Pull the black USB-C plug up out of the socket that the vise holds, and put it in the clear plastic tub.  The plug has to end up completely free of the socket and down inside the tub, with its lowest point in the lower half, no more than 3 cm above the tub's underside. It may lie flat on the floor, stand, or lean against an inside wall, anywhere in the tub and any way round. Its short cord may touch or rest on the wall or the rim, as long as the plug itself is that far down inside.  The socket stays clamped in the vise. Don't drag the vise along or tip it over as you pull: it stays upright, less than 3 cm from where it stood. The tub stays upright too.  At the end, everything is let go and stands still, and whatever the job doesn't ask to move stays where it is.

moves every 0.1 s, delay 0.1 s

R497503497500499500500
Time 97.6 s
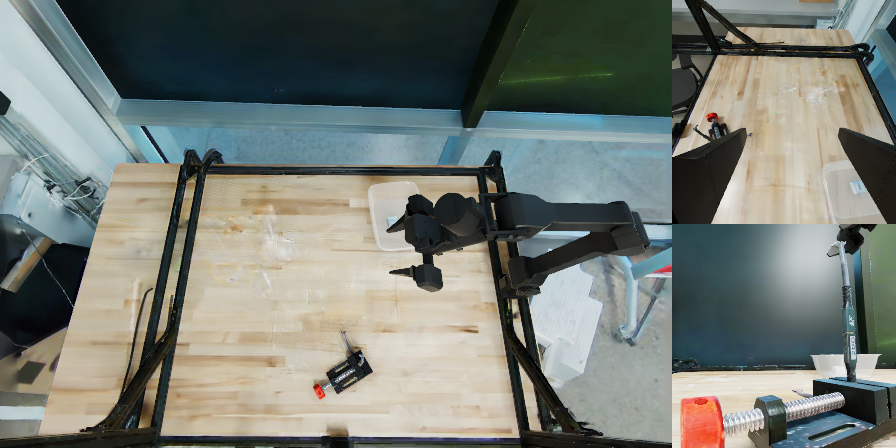C565 R527691325424565500499499600087

R490510489500496500500
R483521478500491501500
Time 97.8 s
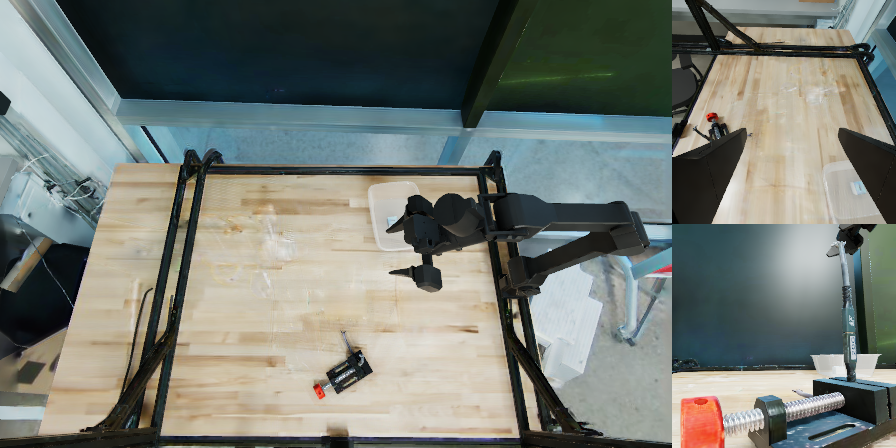C565 R526692324424566499498499600086

R478532466499487501500
R477541457499485502500
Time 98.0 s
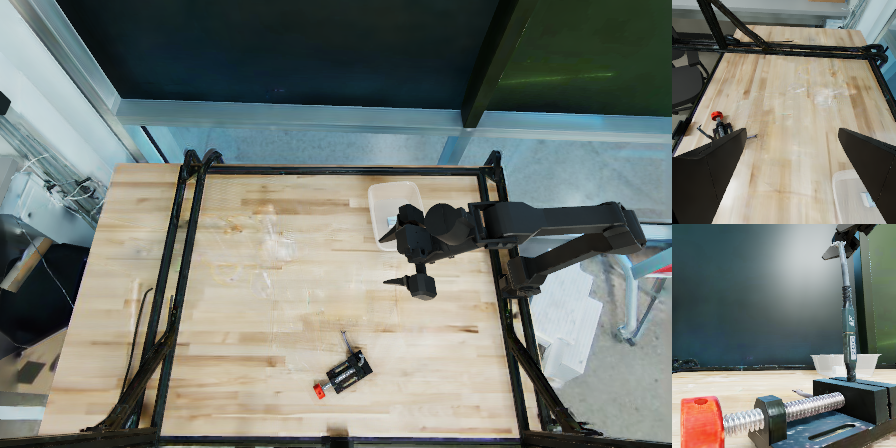C565 R522697319424565494492499600086

R481547450499483502500
R487550446499482502500
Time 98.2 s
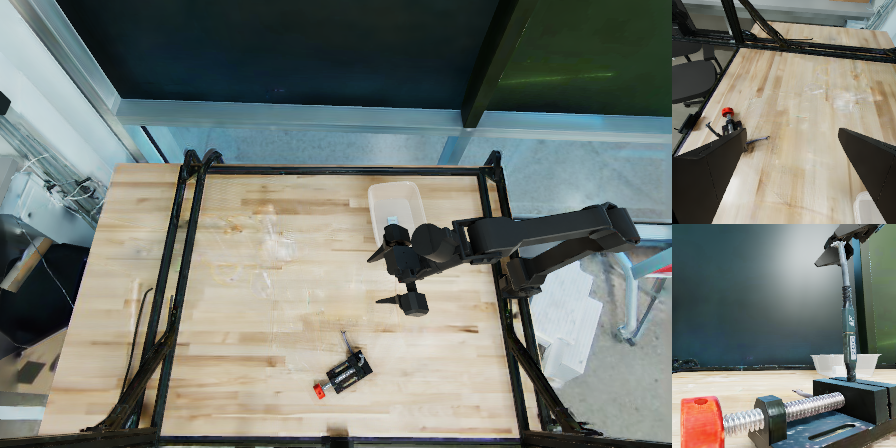C565 R518705310425564485481500598086

R495551445499481502500
R502549447499482502500
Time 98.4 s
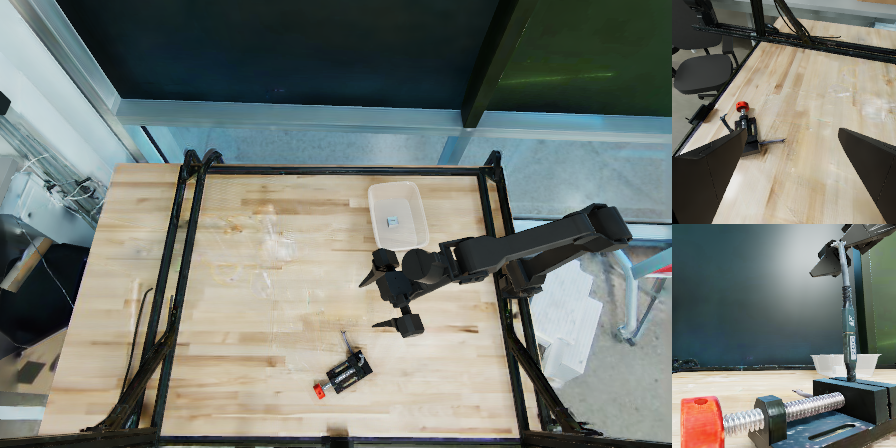C565 R516716299426563475468501595086

R509544453499483502500
R512537462499486502500
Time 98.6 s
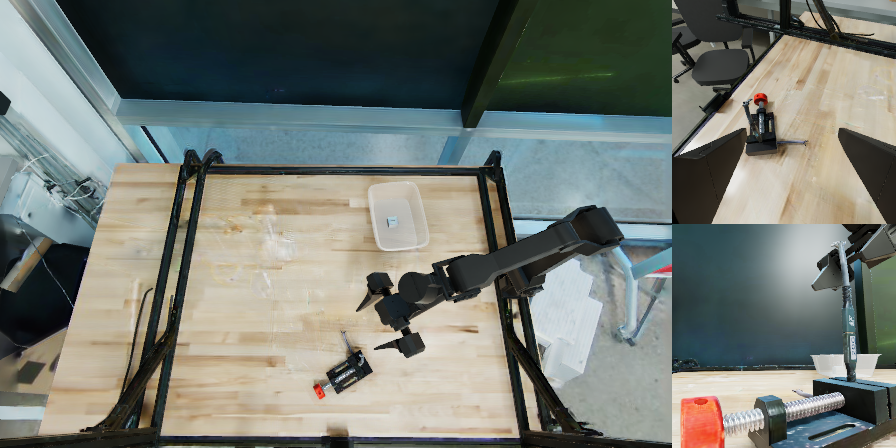C565 R517725289429562466457501590086

R512528472500489501500
R508516484500493501500
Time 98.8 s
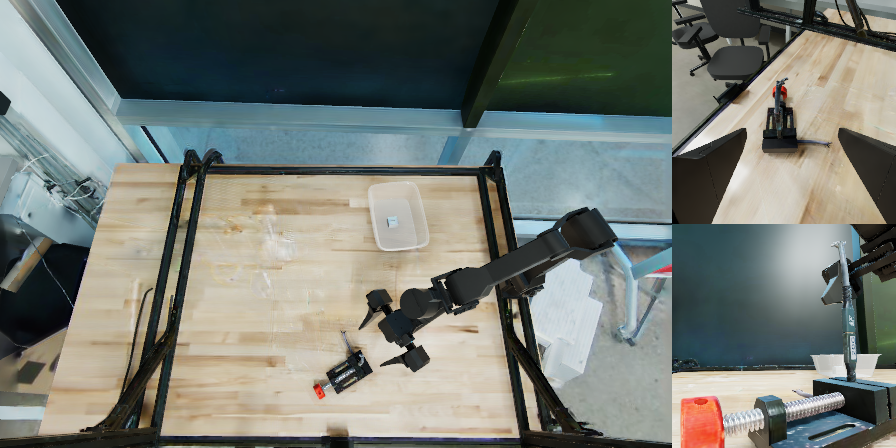C565 R520732282432561459449501586086

R504505493500497501500
R501501498
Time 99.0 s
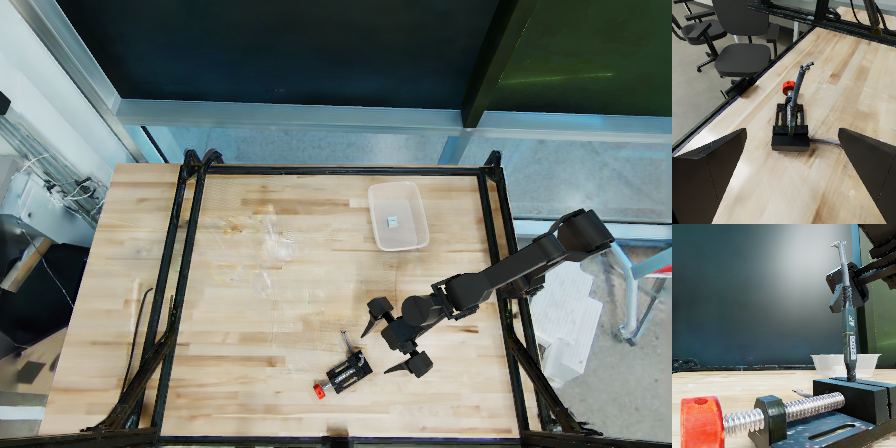C565 R521735279434560456445501584086

hold
hold
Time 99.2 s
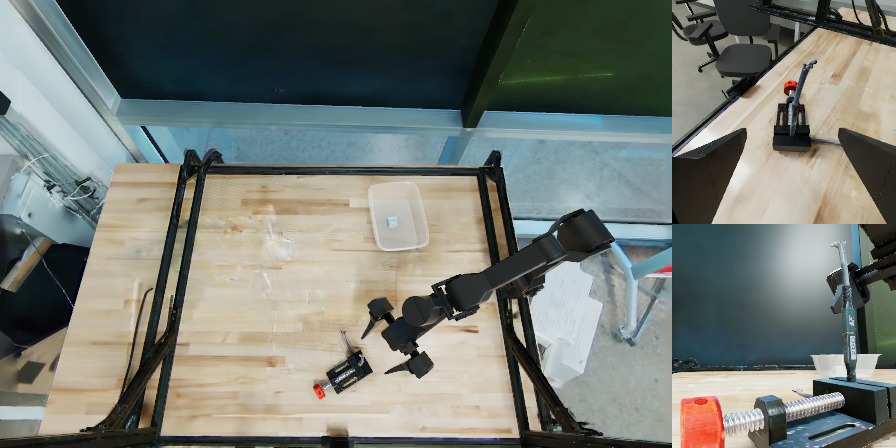C565 R521735279434560456445501584086

hold
R496502498500500500462
R493503497500500500462
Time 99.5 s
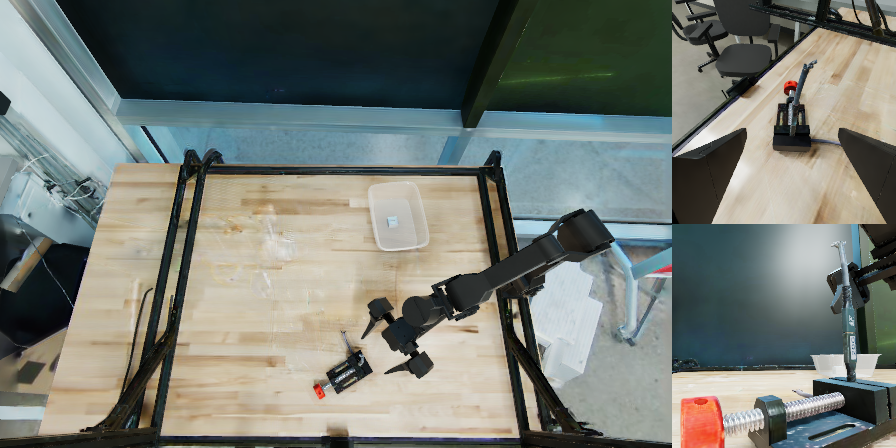C565 R521735279434560456445501584086

R492503496500500500477
R495503498
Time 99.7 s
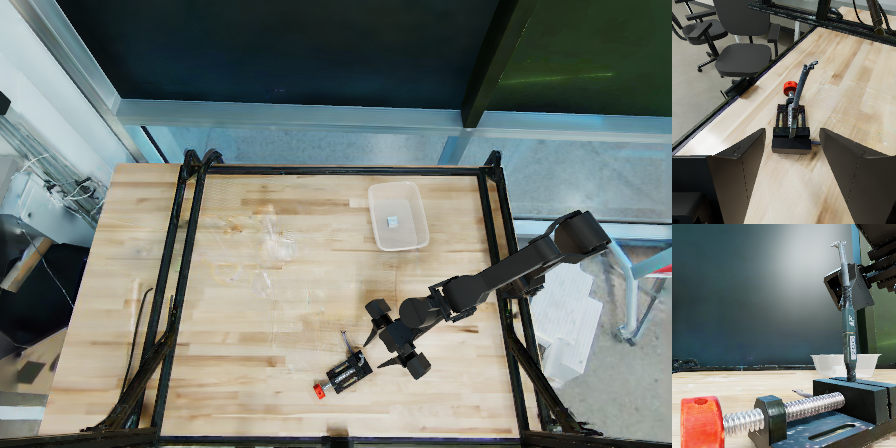C565 R520736278434560456445501584050

R495502498
R494502497500500500487
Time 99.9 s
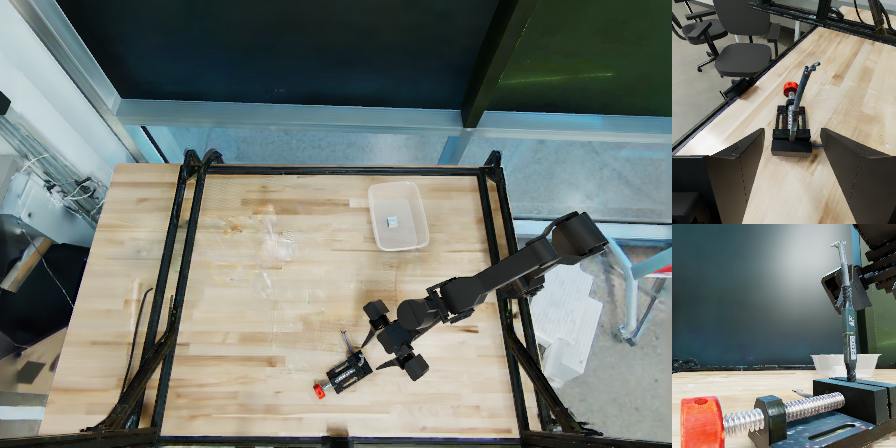C565 R519737278434561456445501583049

R494503497500500500493
R495503497
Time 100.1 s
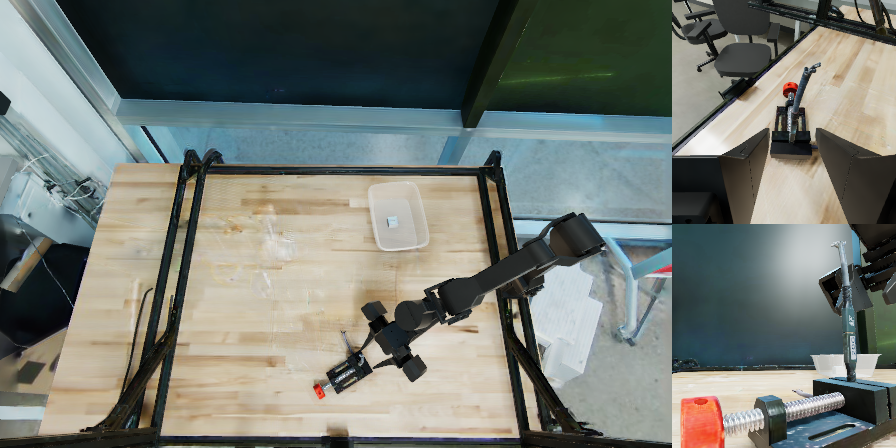C565 R518737277434561456445501583039

R496502498500500500505
R496501498500500500489
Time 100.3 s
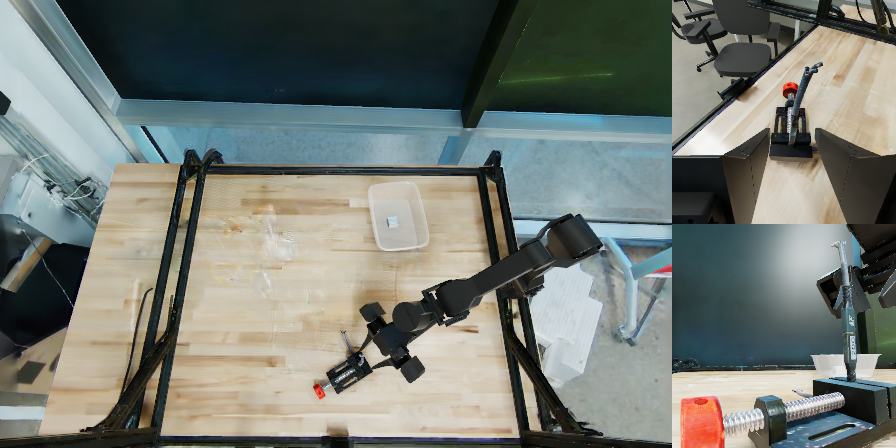C565 R517738277434561456445501583040

R496502498500500500493
R496502497
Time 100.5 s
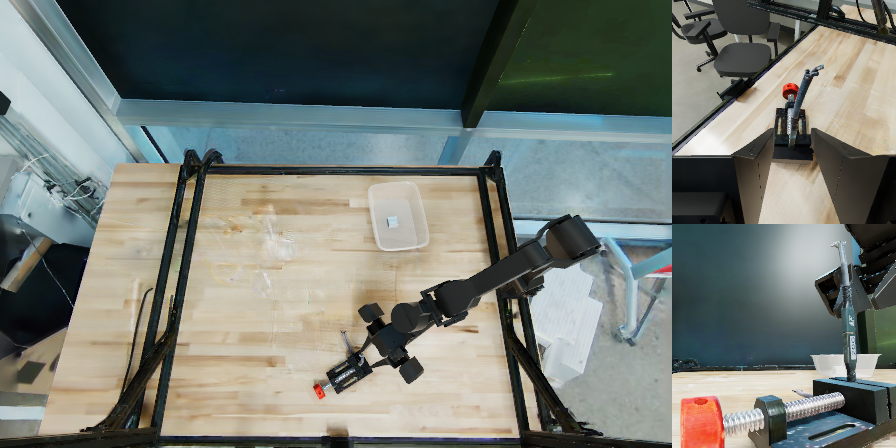C565 R516738276434561456445501583034

R496502498499500500505
R495501498
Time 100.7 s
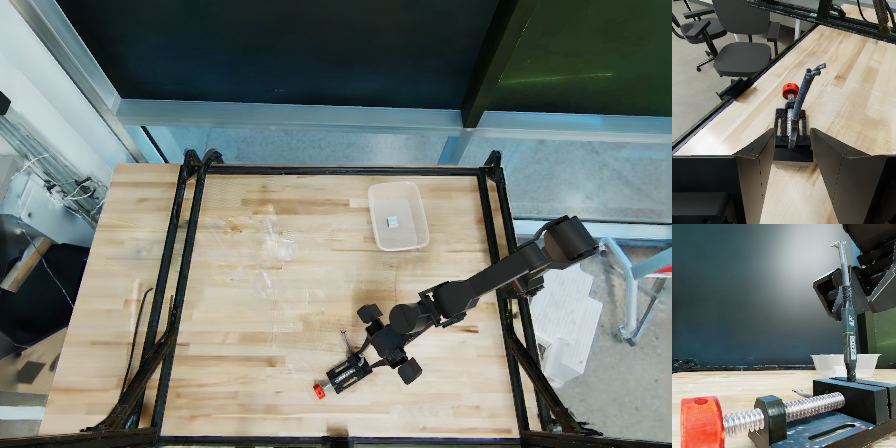C565 R516739276434561456445501583031

R496502498
R497501498
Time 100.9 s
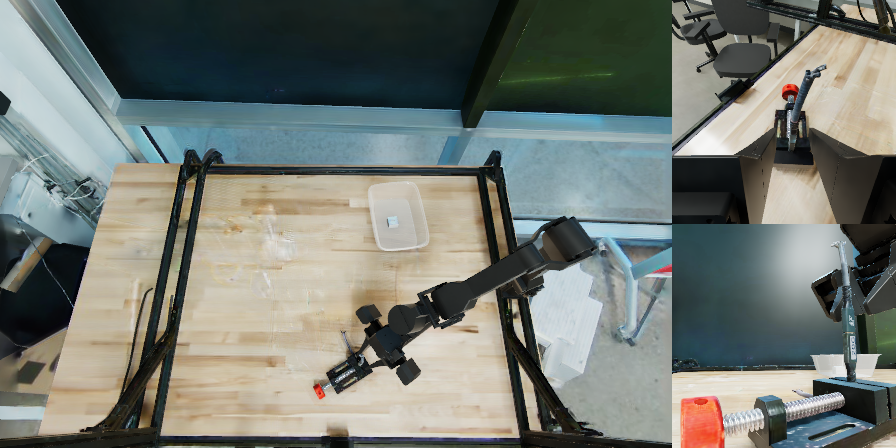C565 R515739276434561456445501584030

R497502498500500500496
R496502498
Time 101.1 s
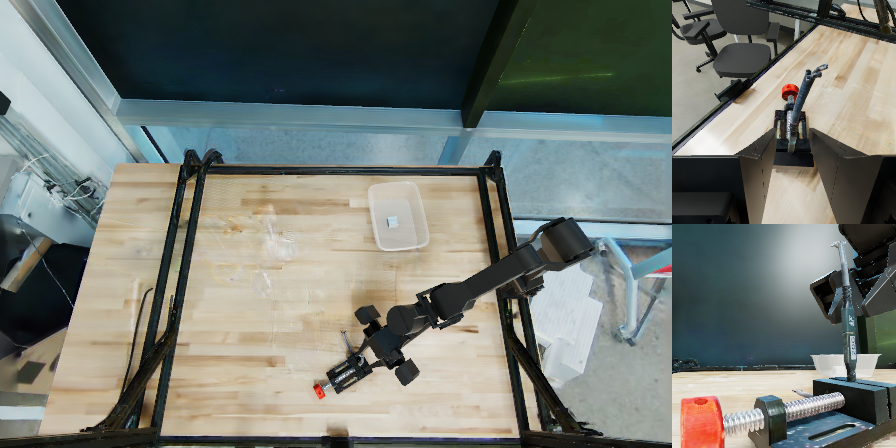C565 R514740275434561456445501584030

R497503497
R498501497
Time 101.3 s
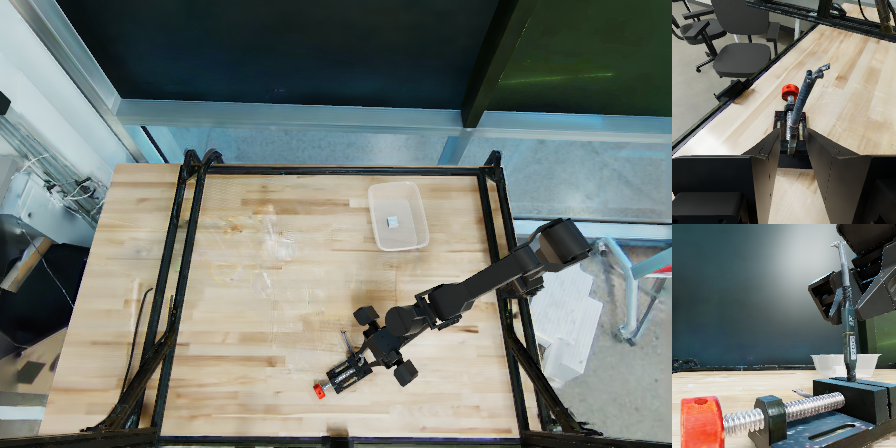C565 R514740275434561456445501584025

R498500499500500501474
R499500500500500501474
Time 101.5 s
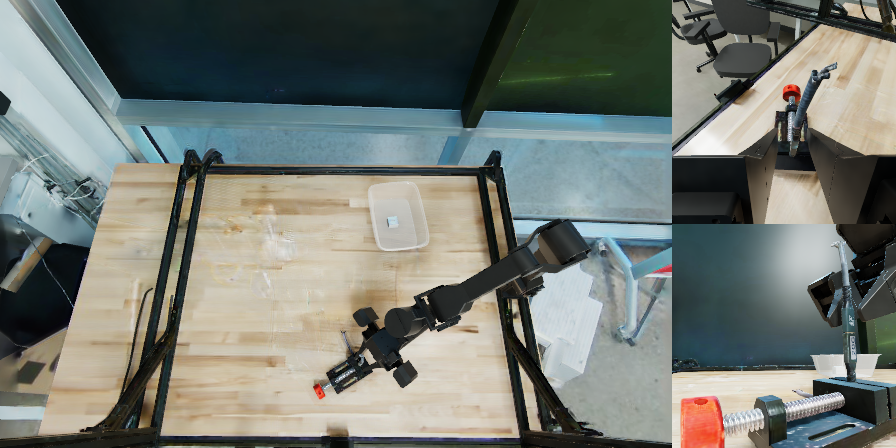C565 R513741274434561455445501583019

R500501500500500500489
hold
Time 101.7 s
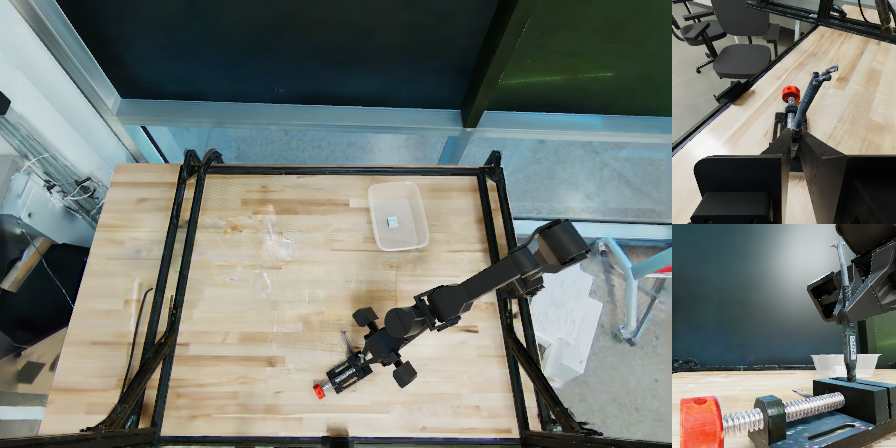C565 R513741274433560456445501584004

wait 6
R500494500
R500488500
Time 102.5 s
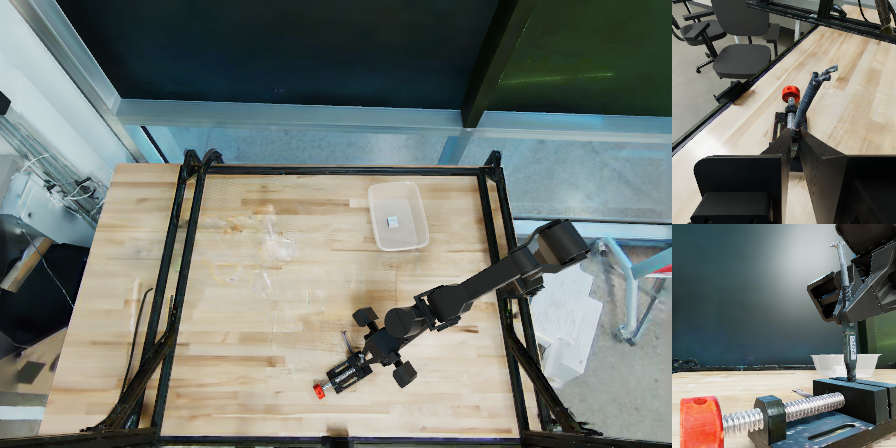C565 R513740274434560456445501584004

R500491500
R499487499
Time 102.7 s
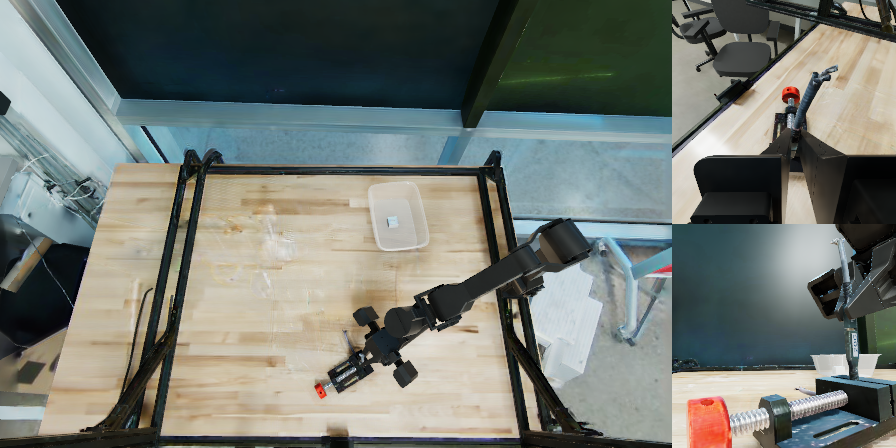C565 R514739275434561456445501584004

R499484499
R498487500
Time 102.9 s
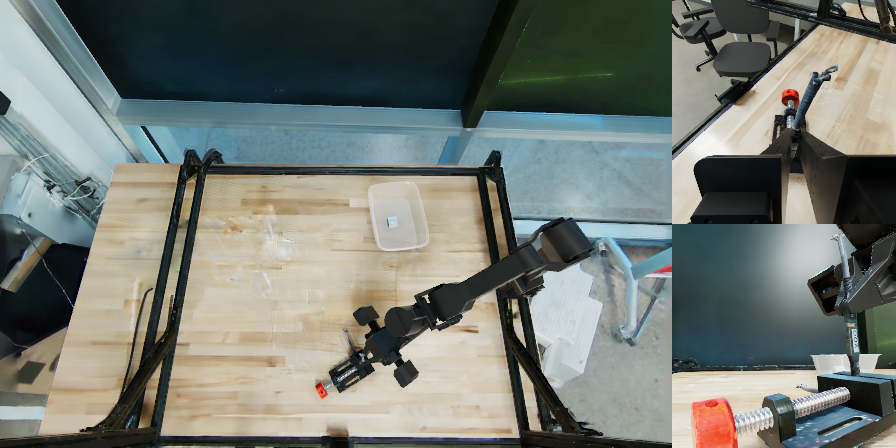C565 R514737275434561456445501584004

R498494500
hold
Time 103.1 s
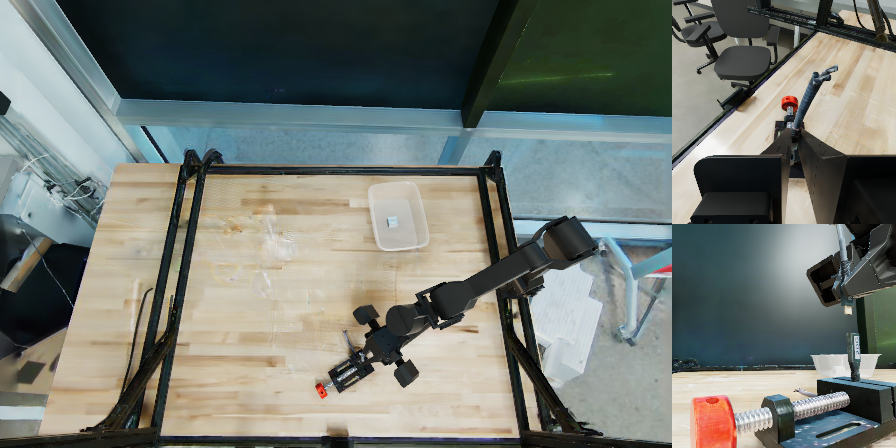C565 R513735275434560456445501584004

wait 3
R500500503501501499497
R497502515502503498497
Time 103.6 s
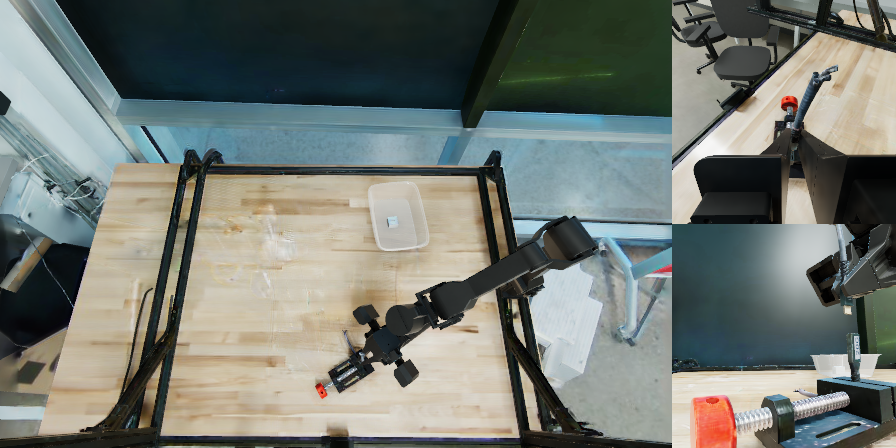C565 R513735275434561456445501584004

R494505530504507495497
R492507546505511492497
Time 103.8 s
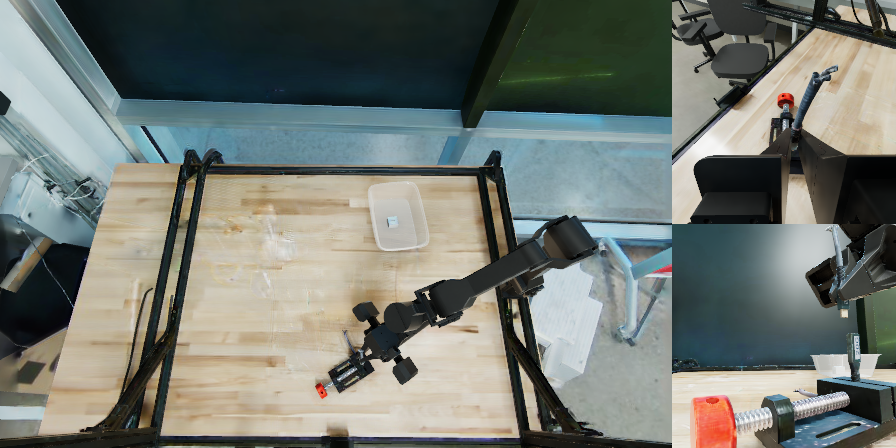C565 R512735278434563459448501585004

R494508558506513490497
R499509569507515488497
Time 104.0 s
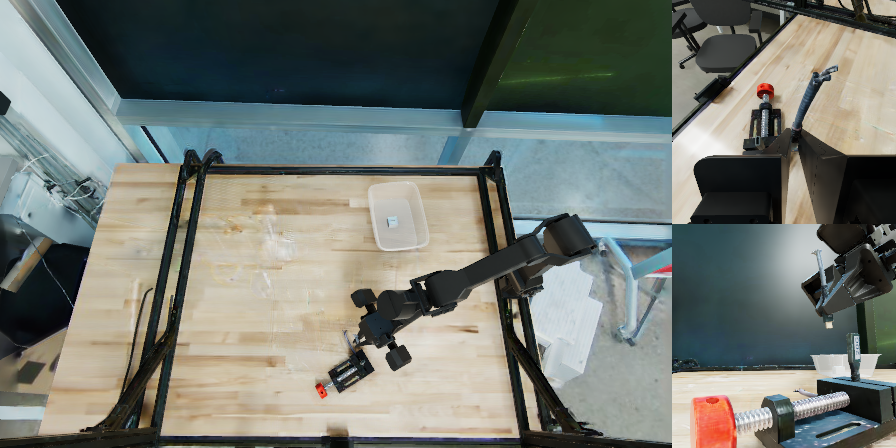C565 R511737288435568466455501589004

R505509576507517486497
R513507580506518484497
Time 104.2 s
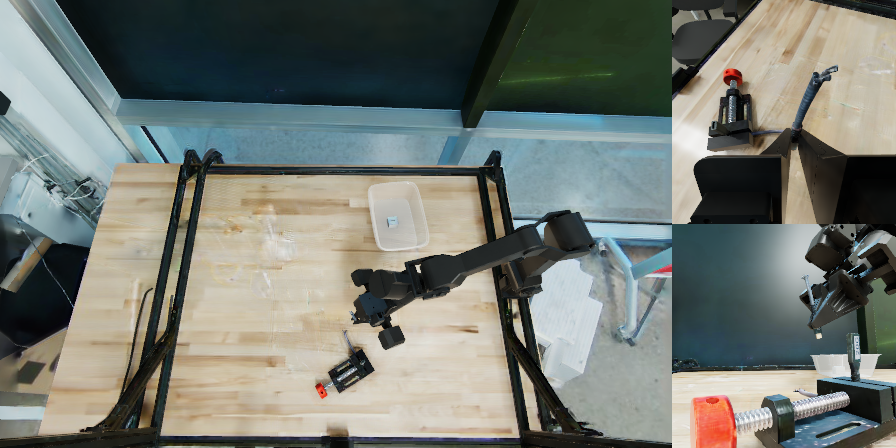C565 R511739302438575477465500594004

R522507581505518483497
R531504577504518482497
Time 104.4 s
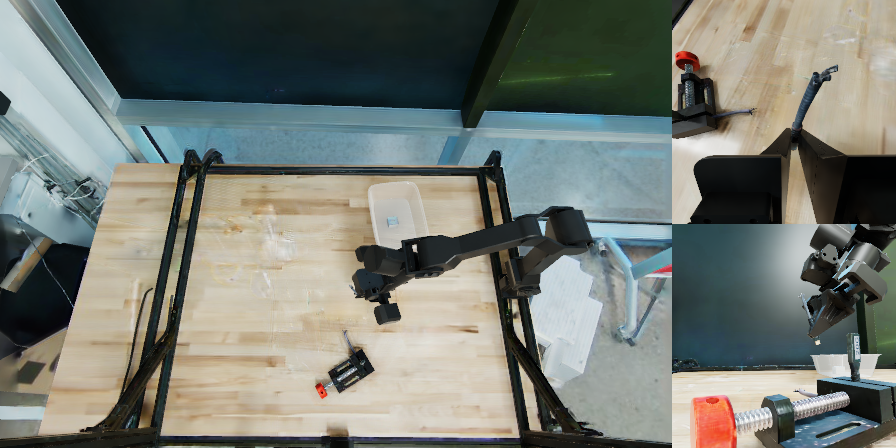C565 R513740315443581485474499597004

R537502572502518482497
R542499566501518483497
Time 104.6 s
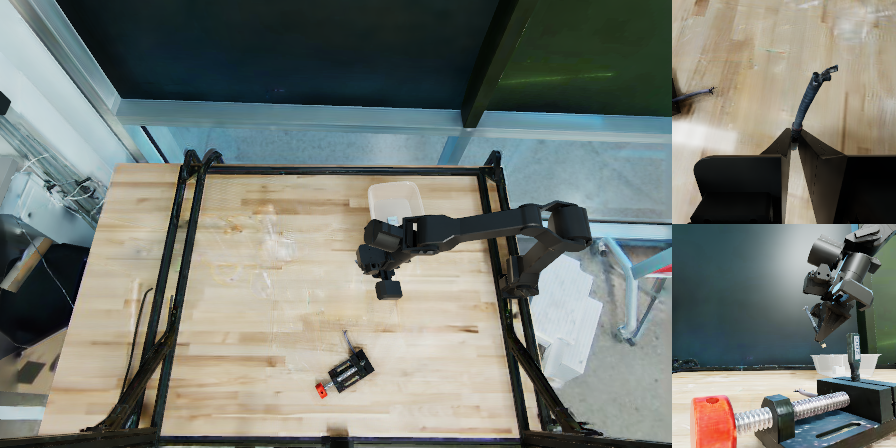C565 R518741330452587494486499599004

R545498557500516484497
R545496545498514485497
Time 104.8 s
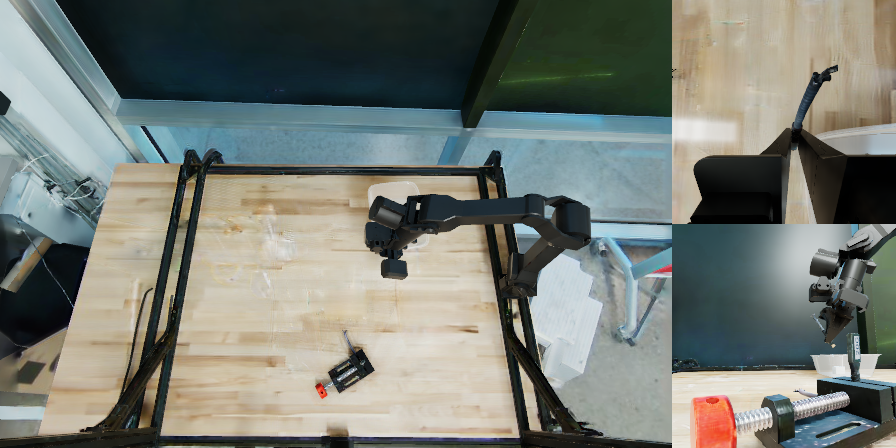C565 R529740347465594501501499600004

R542495536498512487497
R537495527498510489497
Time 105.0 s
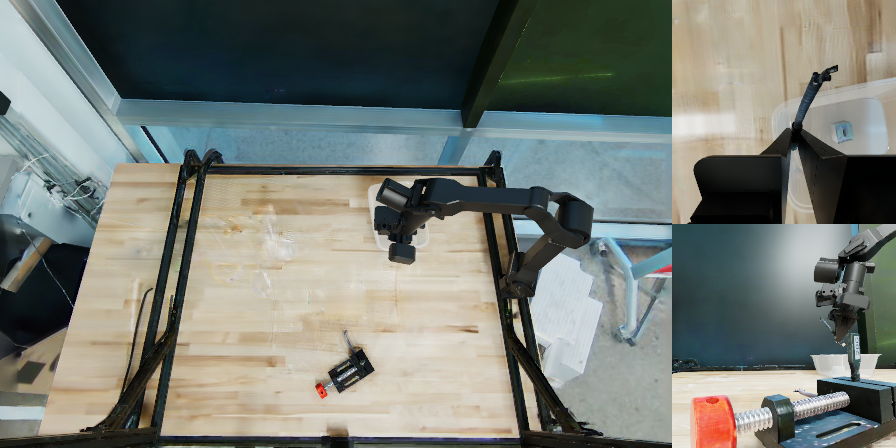C565 R538739355475597503511500599004

R527495518498507492497
R516496510499505496497
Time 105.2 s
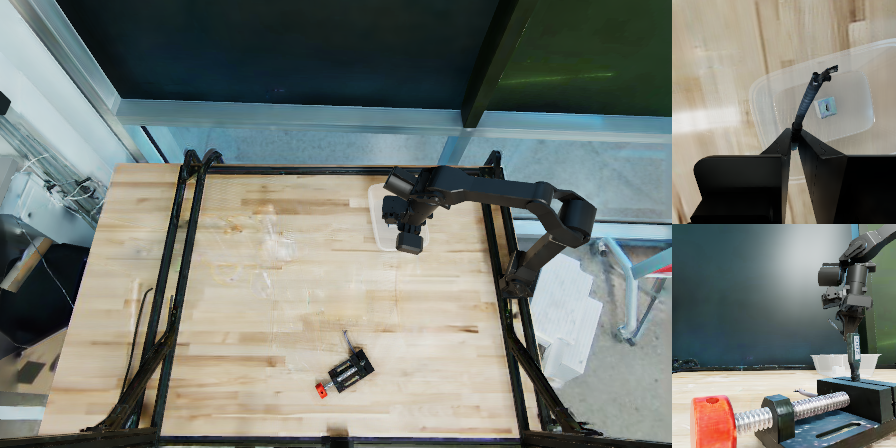C565 R544738360482598503517500599004

R506499504
hold
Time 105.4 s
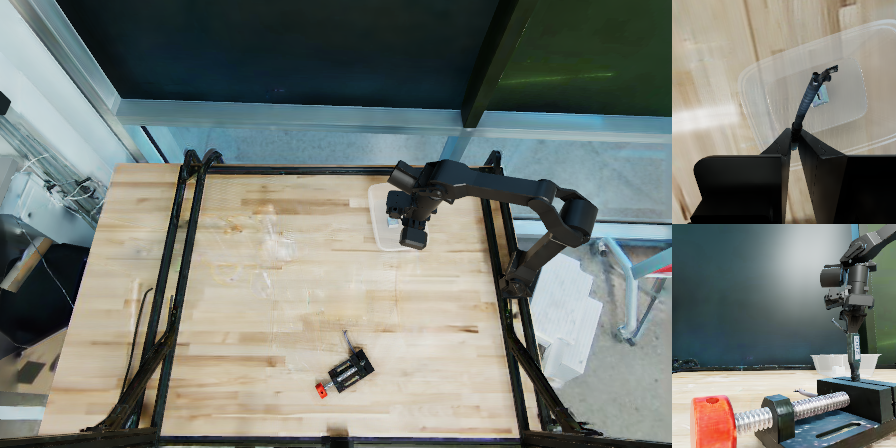C565 R547738362484599503520501598004

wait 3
R500507501
R501522502
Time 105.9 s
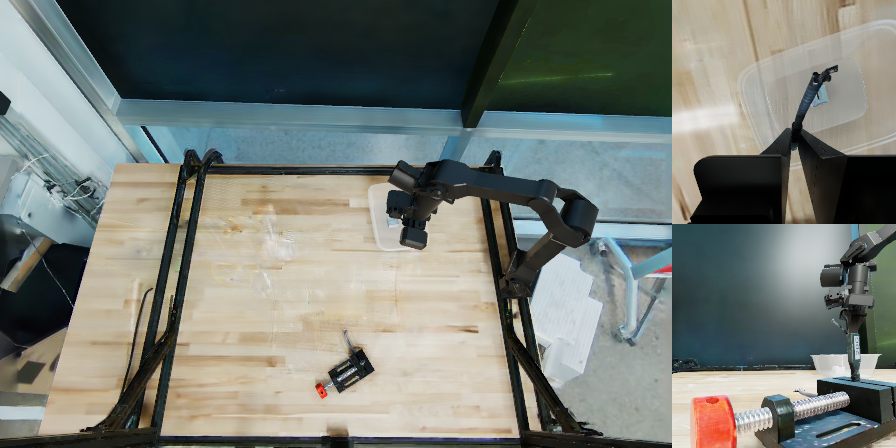C565 R547738362484599503520500598004

R502539504
R505548504
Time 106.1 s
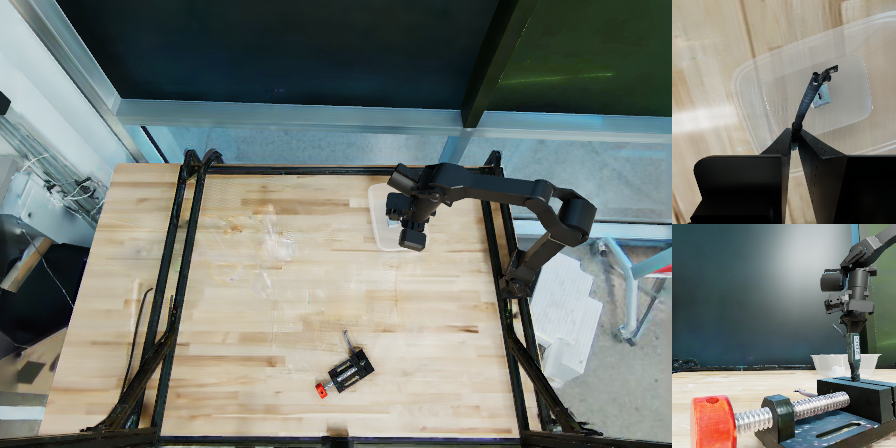C565 R547743362484599503520500598004

R507544502
R505530501
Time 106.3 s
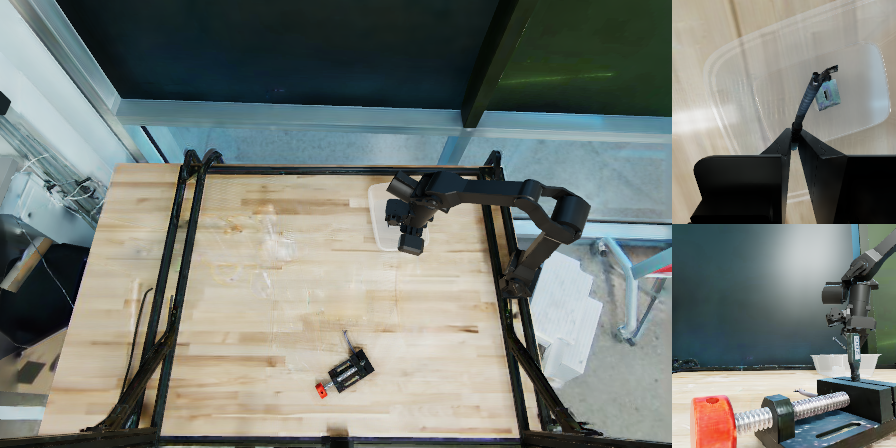C565 R548750363484599503520500598004

R502512501
R500502500
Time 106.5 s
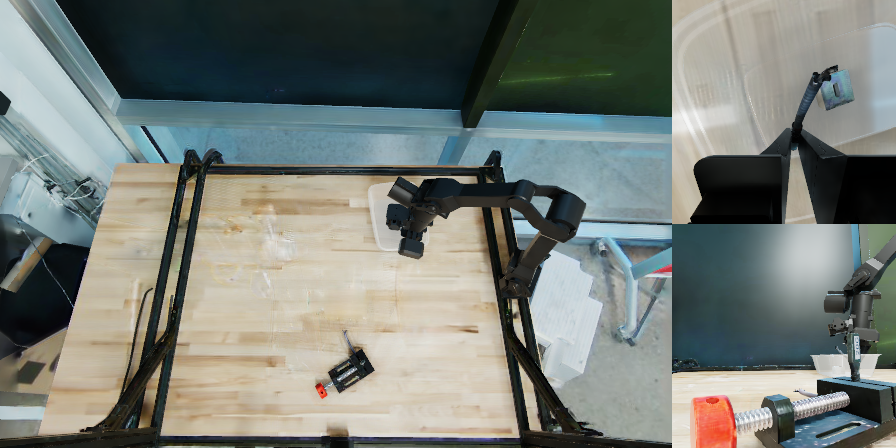C565 R549758363484599503520500598004

hold
hold
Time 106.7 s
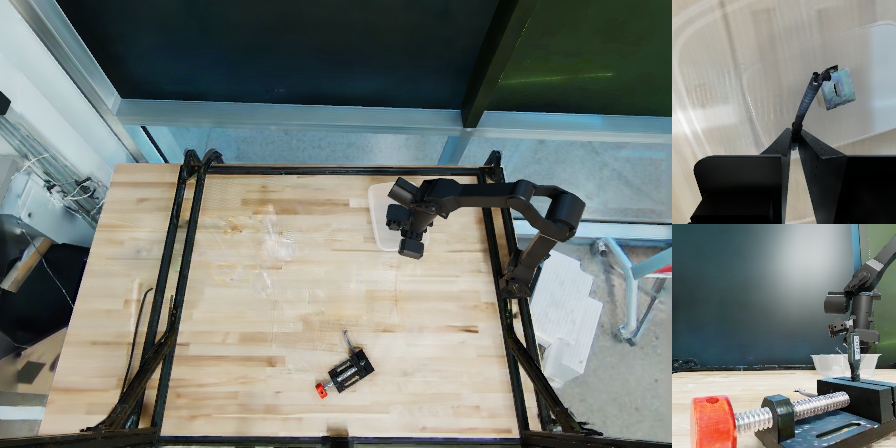C565 R549758363484599503520500598004

hold
R500500500500500500519
R500500500500500500519
R500500500500500500516
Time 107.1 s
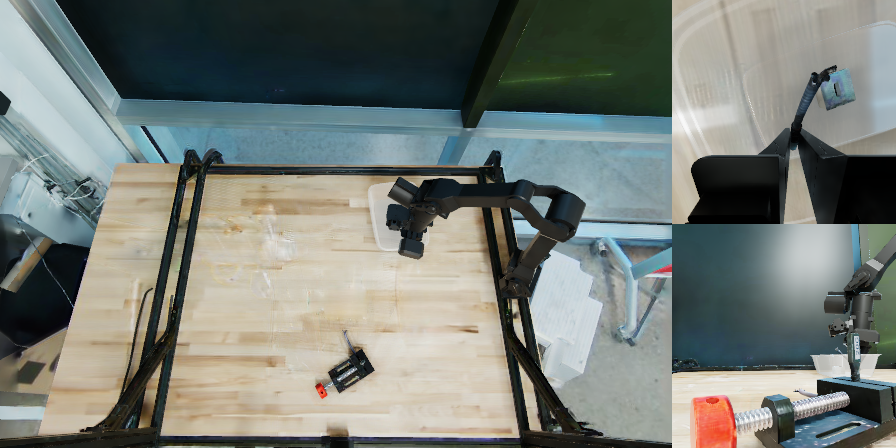C565 R549758363484599503520500598016

hold
hold
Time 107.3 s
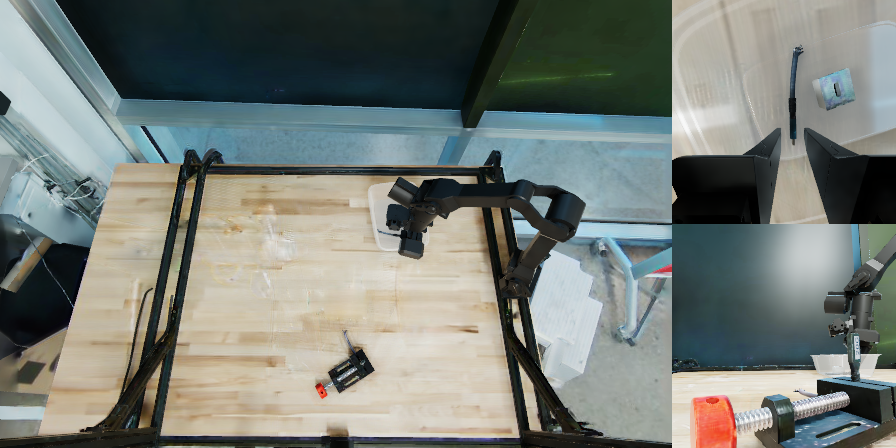C565 R549758363484599503520500598021

hold
hold
